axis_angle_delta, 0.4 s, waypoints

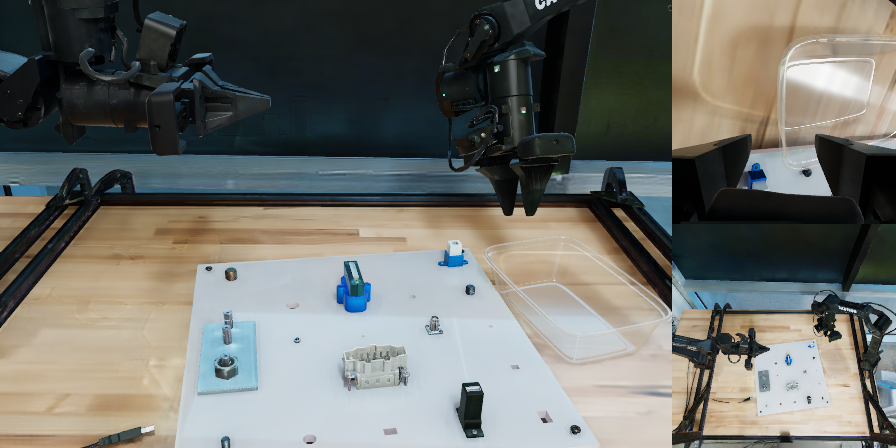R 216 -143 103, -8 40 -91, -27 87 41, 50. Camera 464 643 464, 0 -90 -44, -100 0 0

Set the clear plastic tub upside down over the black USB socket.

position: -0.2 0.4 -1.1; rotation: 0.05 0.91 0.40 2.5; gripper: 5.0
